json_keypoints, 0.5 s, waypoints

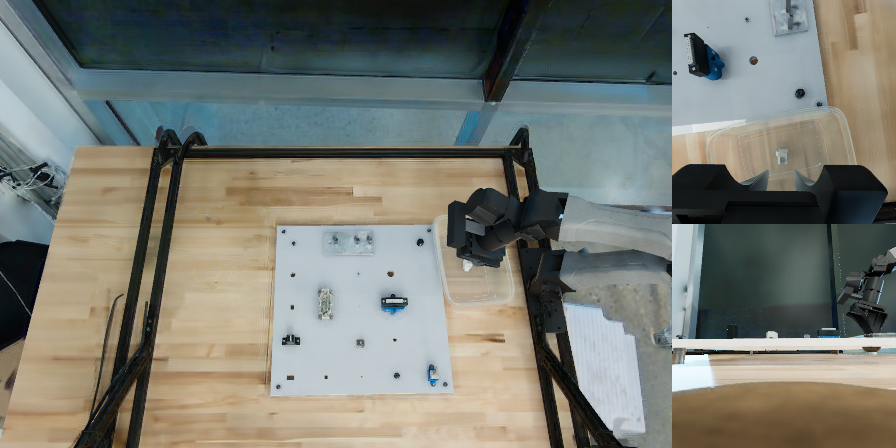R 157 -61 73, 33 -3 -94, -13 -99 -1, 38. Camera 485 283 1040, -1 -40 -92, -100 0 1
{"arm": {"points": [116.8, -57.2, 186.1, 160.7, -32.4, 73.5, 153.0, -89.5, 72.7]}}

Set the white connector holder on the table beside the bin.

{"arm": {"points": [123.7, -61.5, 159.4, 168.6, -37.4, 47.3, 163.5, -92.8, 47.1]}}
